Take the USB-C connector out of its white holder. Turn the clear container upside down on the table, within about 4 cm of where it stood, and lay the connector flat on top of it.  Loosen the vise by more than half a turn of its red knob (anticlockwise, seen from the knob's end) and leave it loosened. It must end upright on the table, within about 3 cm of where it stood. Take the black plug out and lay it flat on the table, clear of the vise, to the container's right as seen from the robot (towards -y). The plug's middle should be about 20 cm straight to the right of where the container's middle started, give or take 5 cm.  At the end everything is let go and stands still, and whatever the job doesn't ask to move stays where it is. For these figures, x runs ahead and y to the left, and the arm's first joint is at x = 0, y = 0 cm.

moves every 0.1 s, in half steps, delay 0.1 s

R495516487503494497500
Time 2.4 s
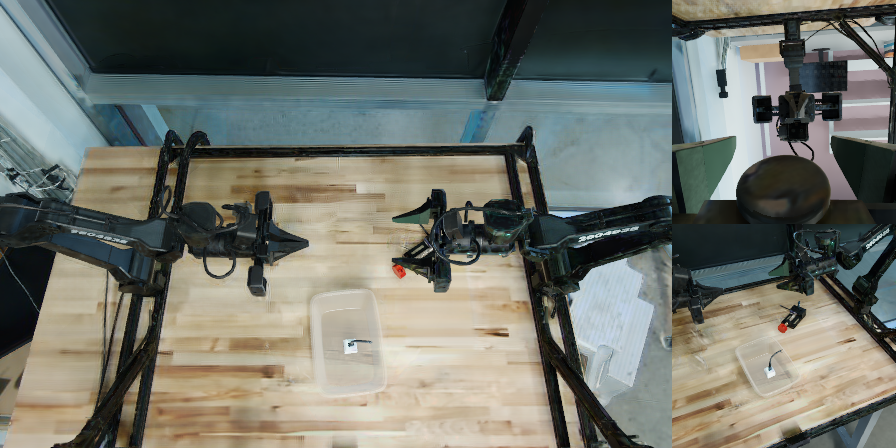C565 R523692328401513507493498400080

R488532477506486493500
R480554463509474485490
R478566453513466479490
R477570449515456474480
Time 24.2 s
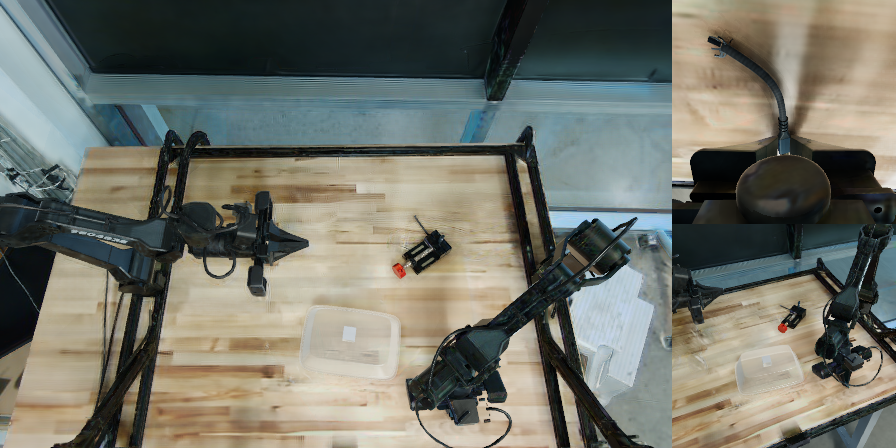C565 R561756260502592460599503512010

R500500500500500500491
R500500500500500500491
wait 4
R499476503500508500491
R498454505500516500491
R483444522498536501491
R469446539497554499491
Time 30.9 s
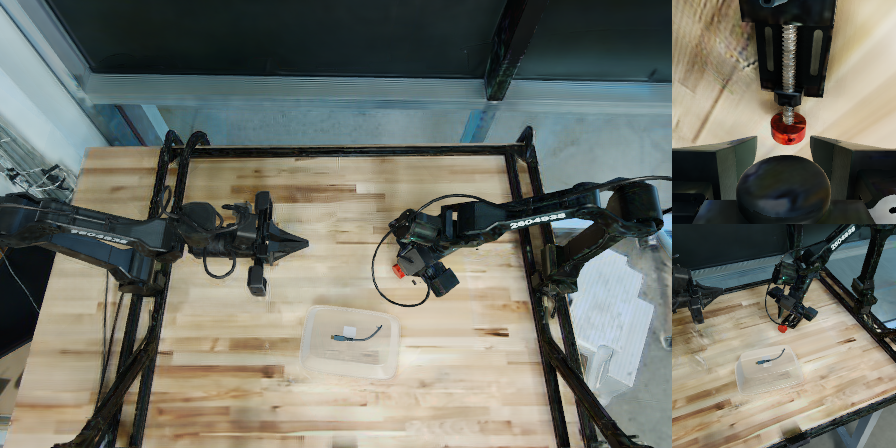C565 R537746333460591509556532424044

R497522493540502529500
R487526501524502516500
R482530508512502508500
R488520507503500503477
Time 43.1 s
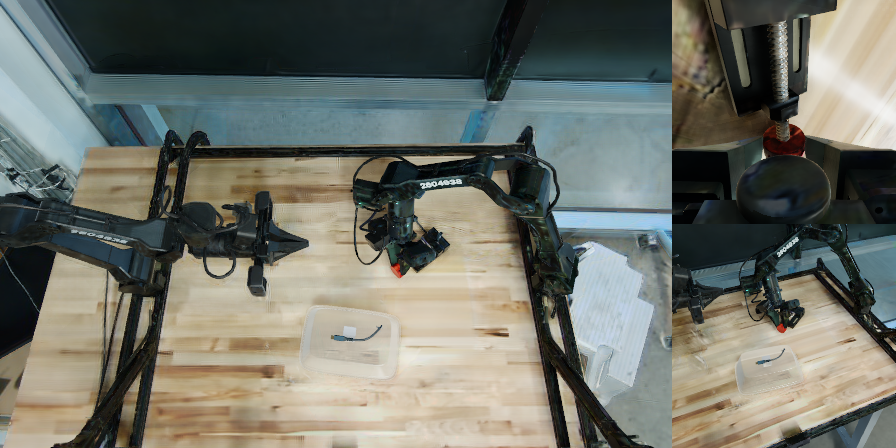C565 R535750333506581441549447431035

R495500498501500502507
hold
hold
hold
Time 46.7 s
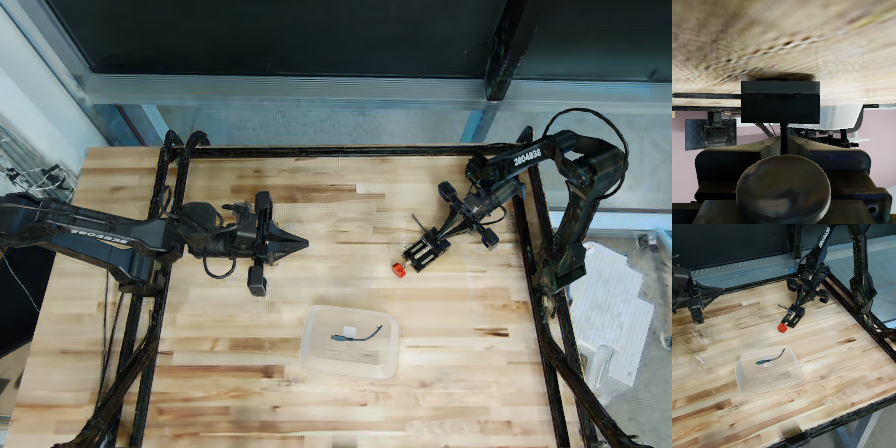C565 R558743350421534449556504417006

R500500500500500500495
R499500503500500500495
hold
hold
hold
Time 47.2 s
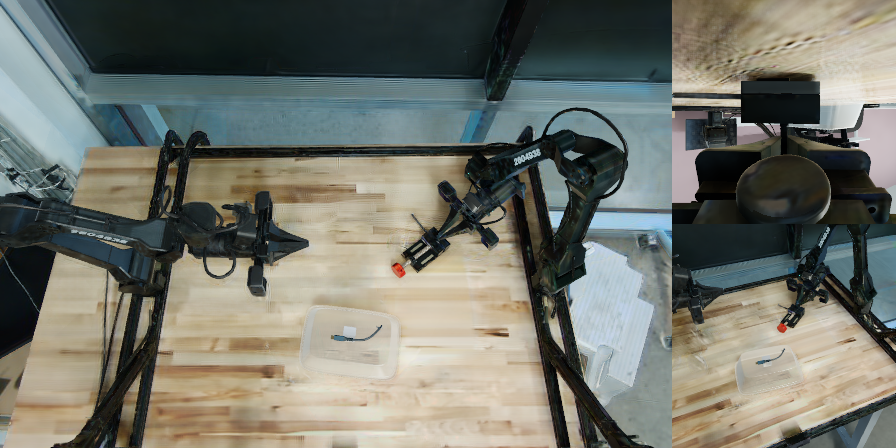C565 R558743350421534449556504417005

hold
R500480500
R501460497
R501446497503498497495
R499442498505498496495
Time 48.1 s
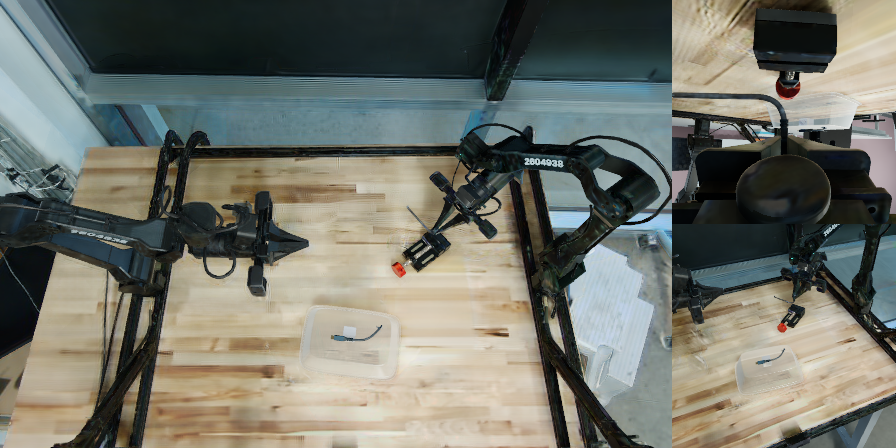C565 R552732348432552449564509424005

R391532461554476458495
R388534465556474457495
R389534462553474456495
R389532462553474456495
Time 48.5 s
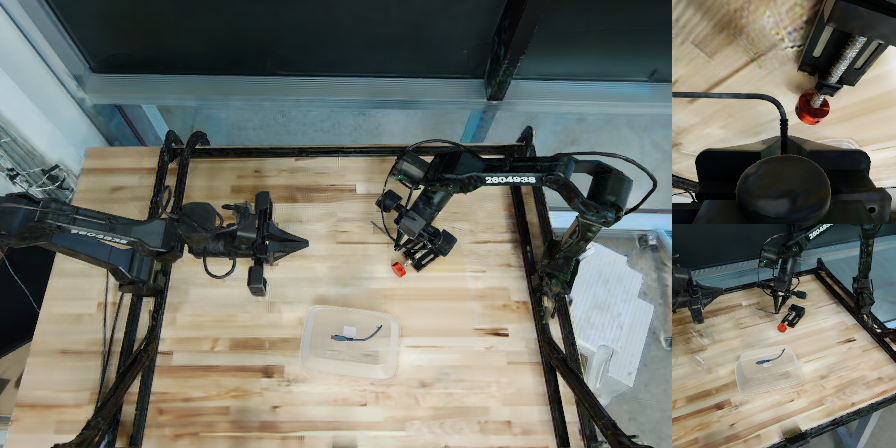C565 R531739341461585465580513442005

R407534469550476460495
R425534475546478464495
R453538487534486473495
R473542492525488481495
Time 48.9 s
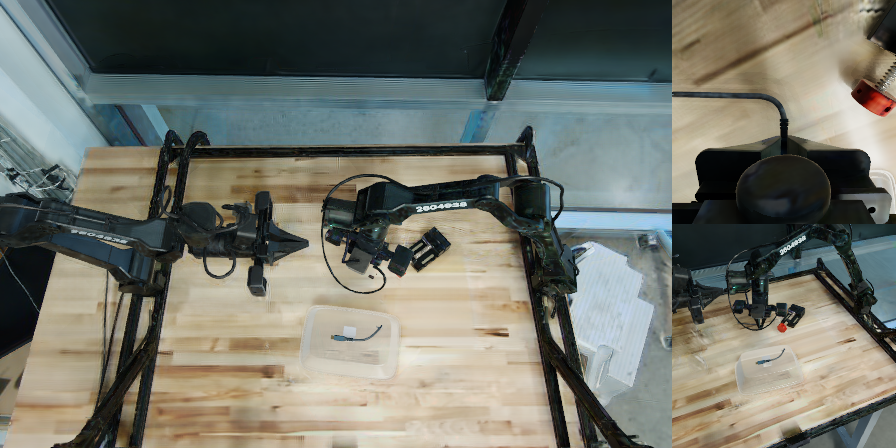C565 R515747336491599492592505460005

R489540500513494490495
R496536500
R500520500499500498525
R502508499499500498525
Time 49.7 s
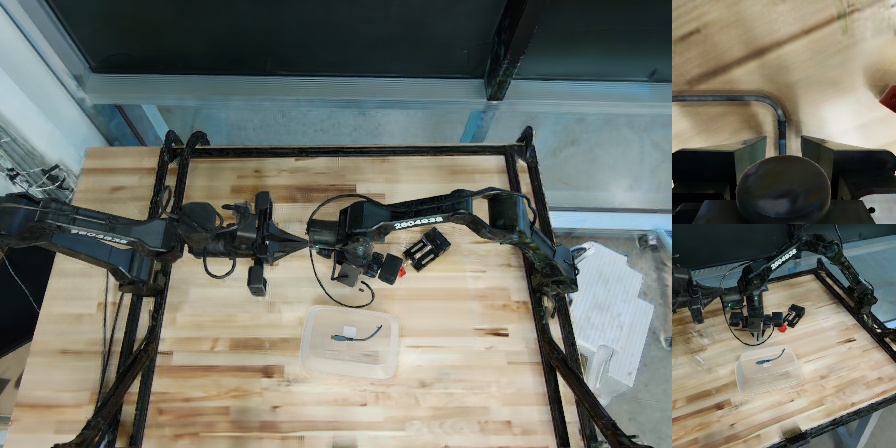C565 R513755336499600500593501464029

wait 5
R500478500
R504456498498502501500
R514438498492516508500
R527432497488530512500
R540430496481548517500
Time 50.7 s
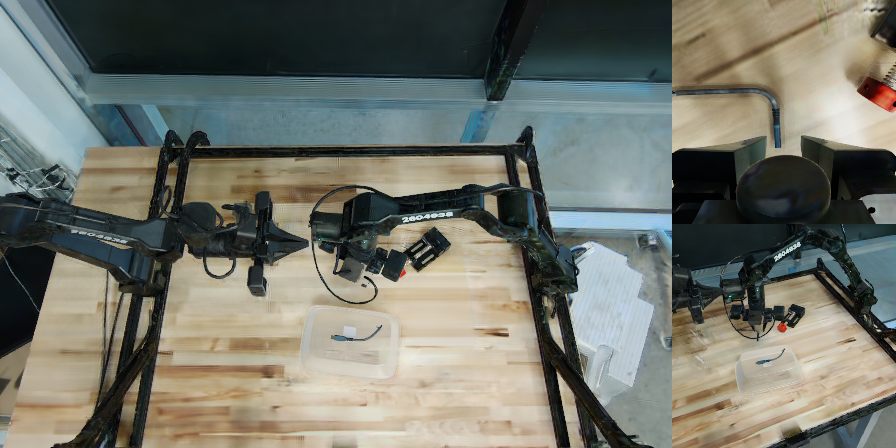C565 R515746335496600497591502458029

R545428494477556518500
R545432494475556519500
R542434498477552518500
R536450498482540514500
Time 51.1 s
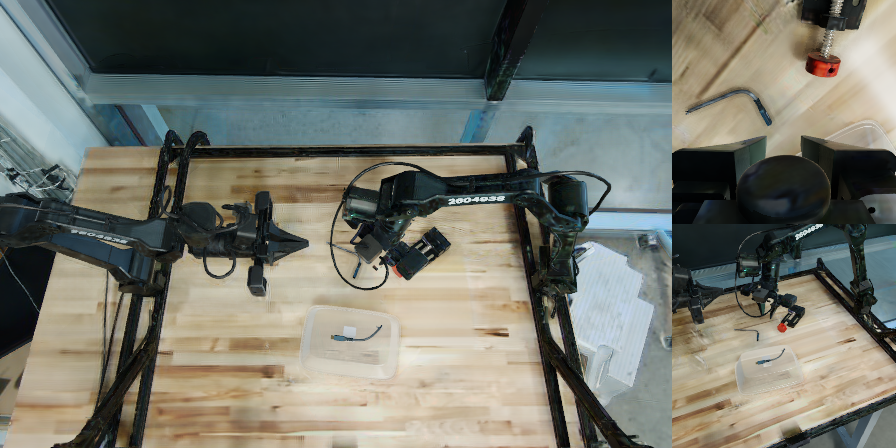C565 R522732333480597488569504427029

R527462497487532510500
R514480498493516505500
R504494500
hold
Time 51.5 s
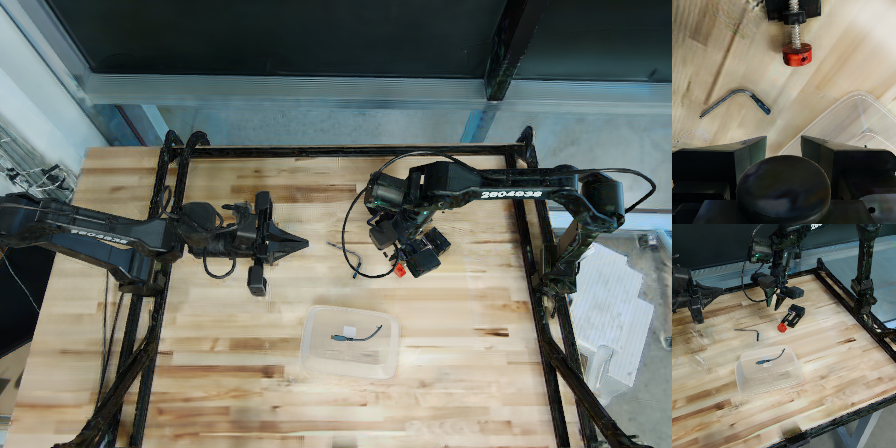C565 R525725332472595485554503416029

hold
hold
hold
hold
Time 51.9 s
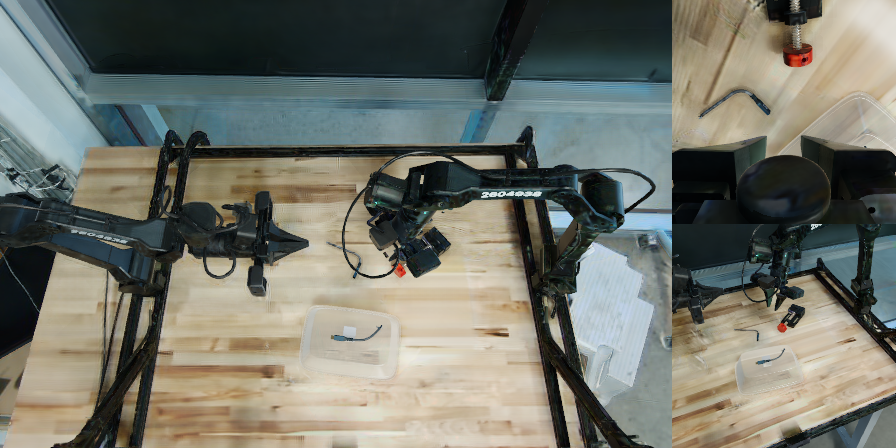C565 R525725333472595485554503416029

hold
hold
hold
hold
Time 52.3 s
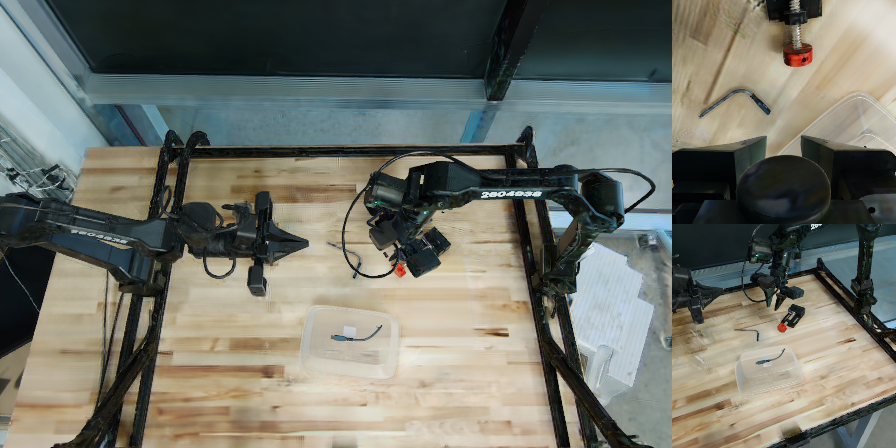C565 R525725332472595485554503416029

hold
hold
hold
hold
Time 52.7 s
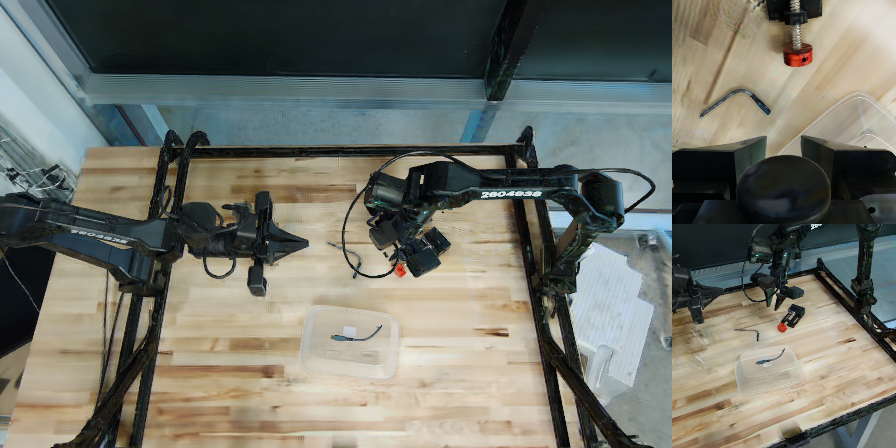C565 R525725333472595485554503416029

done
